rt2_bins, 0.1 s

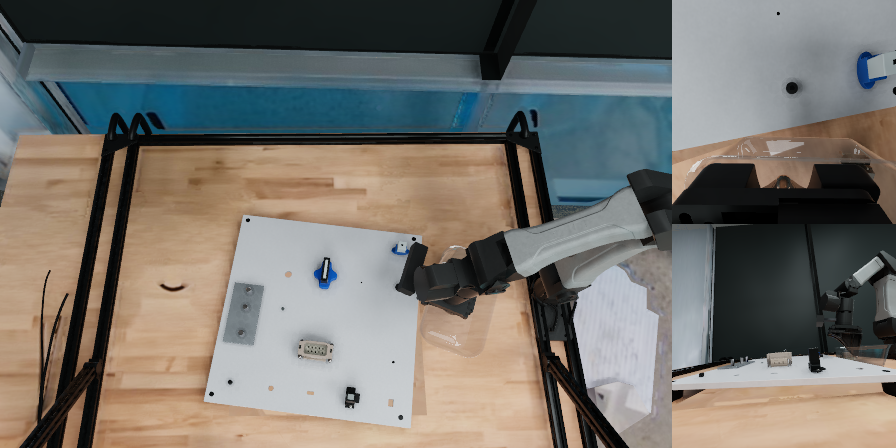R 202 41 42, 20 -6 -98, -34 -94 -1, 14. Camera 450 313 1056, -2 -41 -91, -100 1 2

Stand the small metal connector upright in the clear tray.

0 127 128 127 128 128 128 255
